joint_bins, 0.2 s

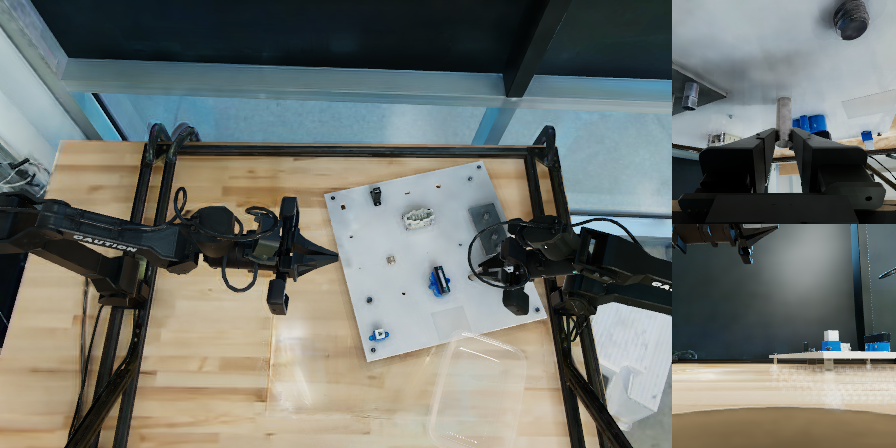R joints -22 20 13 -39 -9 -5, 185 -44 72, 70 -11 -71, 21 98 5, 16. Camera 486 304 1043, 0 -42 -91, -100 -2 1

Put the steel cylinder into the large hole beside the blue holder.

129 125 126 127 129 129 0
